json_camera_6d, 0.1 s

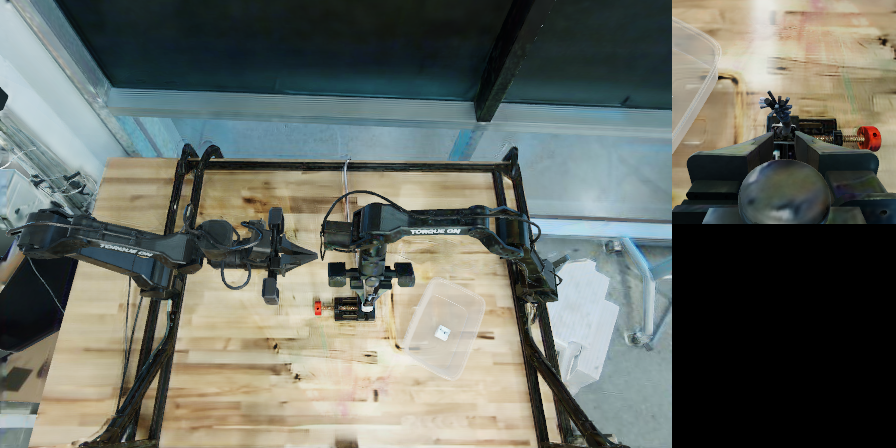R 75 170 953, -2 81 58, -100 -1 -3, 19. Camera 1044, 1 -41 -91
{"arm": {"position": [0.075, 0.170, 0.953], "rotation": [0.018, 0.580, -0.814, -1.000, -0.005, -0.025], "gripper": 0.019}}

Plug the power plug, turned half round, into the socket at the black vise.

{"arm": {"position": [0.075, 0.173, 0.959], "rotation": [0.023, 0.580, -0.814, -1.000, -0.001, -0.028], "gripper": 0.000}}
